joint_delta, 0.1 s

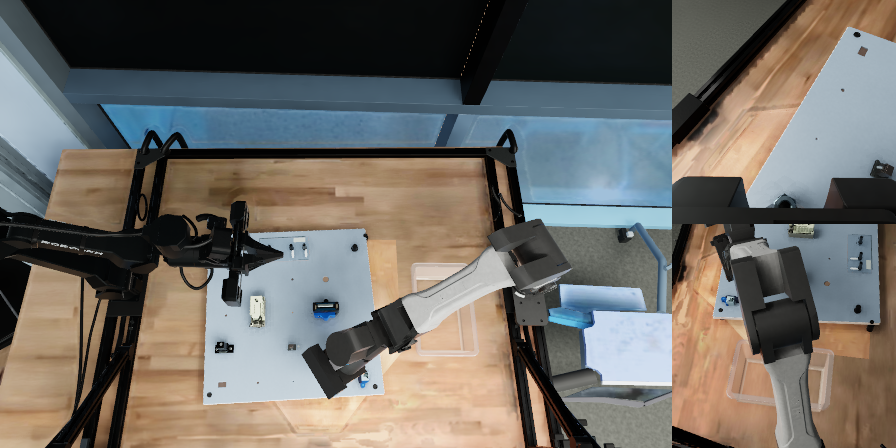R joints 23 115 74 -5 -7 -7, 444 209 57, 57 38 -72, 55 -84 -1, 16. Camera 449 305 1079, -1 -39 -92, -100 0 1

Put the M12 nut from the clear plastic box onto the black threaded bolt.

R499504497497500499484
